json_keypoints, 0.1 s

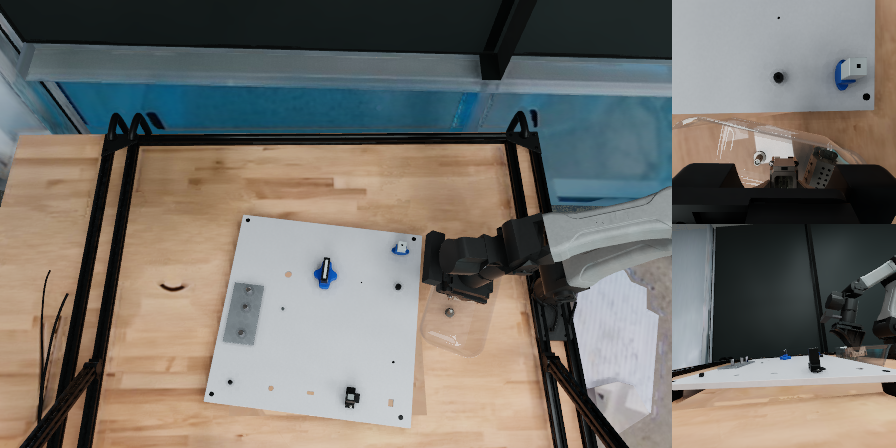R 177 9 53, 30 -4 -95, -15 -99 -1, 30. Camera 450 313 1056, -2 -41 -91, -100 1 2
{"arm": {"points": [140.9, 12.9, 167.3, 181.0, 33.5, 53.2, 173.2, -16.1, 52.6]}}

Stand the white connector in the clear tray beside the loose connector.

{"arm": {"points": [144.4, 13.7, 156.9, 188.7, 29.8, 44.8, 182.7, -9.1, 43.7]}}
